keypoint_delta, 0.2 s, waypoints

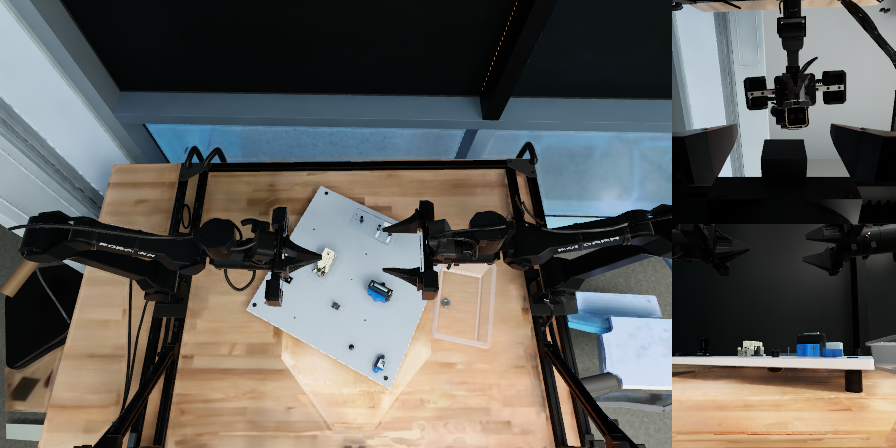R 87 787 317, -99 11 4, -5 -3 -100, 80. Camera 1054, -2 90 43, 100 2 0

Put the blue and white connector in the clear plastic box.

R500501498498505455505511535
